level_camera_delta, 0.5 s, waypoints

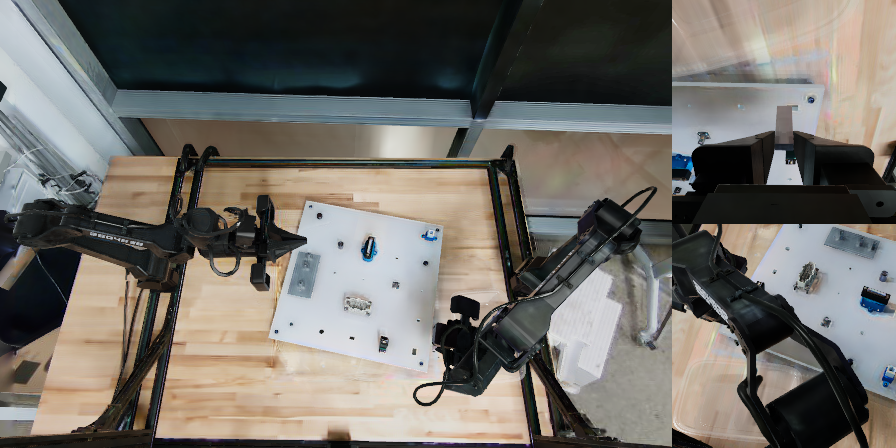R 220 920 139, -39 92 11, -21 3 -98, 16. Camera 1042, -1 91 42, 100 1 0

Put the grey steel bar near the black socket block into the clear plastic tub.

R586503509500499500484
